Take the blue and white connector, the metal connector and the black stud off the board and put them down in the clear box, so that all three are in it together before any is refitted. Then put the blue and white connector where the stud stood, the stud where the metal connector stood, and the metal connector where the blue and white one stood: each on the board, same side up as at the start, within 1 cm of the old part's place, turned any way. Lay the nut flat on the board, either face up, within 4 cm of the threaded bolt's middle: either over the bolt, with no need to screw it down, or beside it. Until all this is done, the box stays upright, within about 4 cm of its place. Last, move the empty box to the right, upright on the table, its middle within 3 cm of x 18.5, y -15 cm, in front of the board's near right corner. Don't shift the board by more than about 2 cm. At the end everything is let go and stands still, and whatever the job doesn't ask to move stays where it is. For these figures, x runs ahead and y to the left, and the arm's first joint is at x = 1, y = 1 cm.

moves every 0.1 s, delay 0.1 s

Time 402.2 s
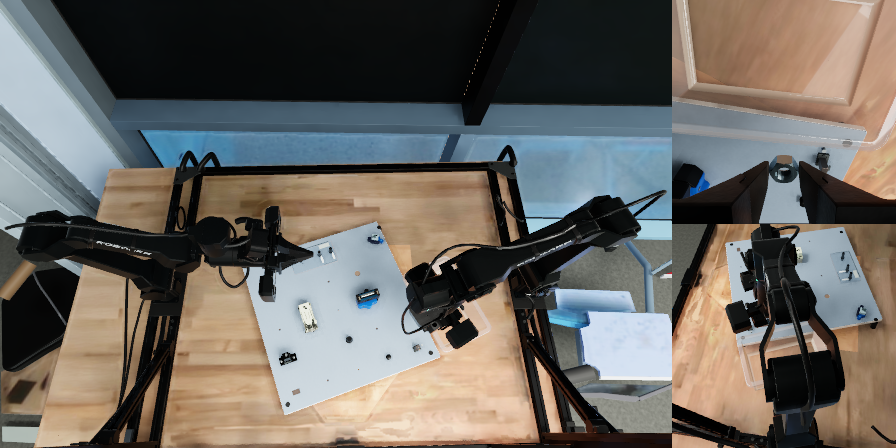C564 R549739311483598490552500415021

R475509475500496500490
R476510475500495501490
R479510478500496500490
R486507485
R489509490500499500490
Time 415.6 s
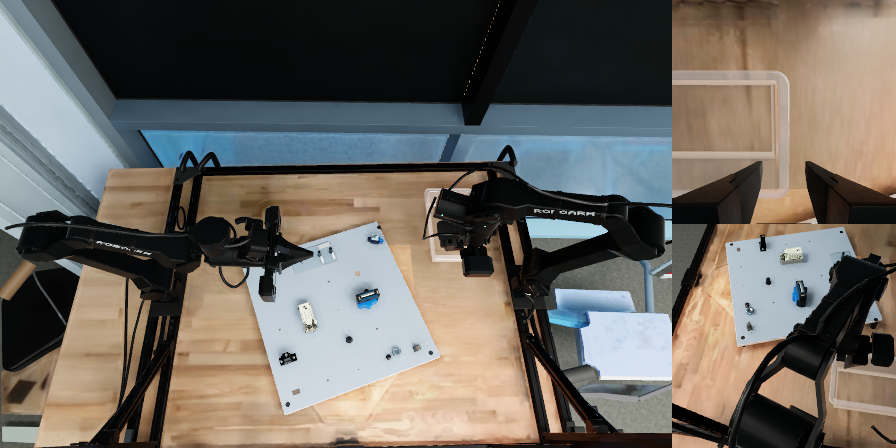C564 R575734351501600500500500400031

hold
hold
hold
hold
hold
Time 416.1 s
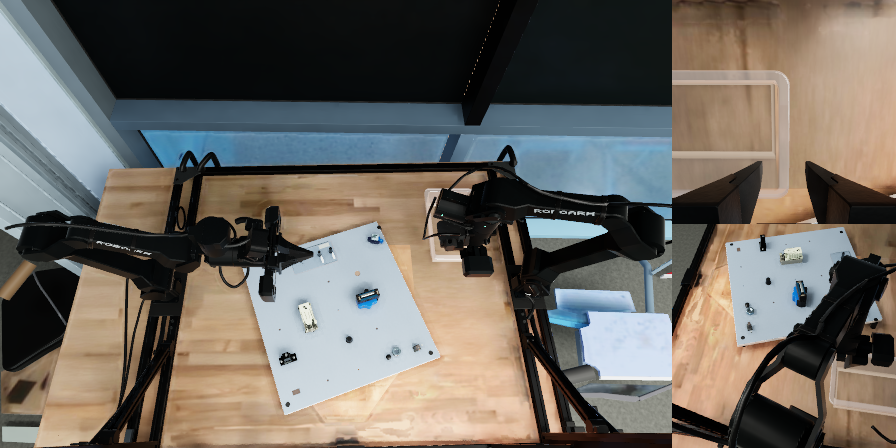C564 R575734351501600500500500400031

done
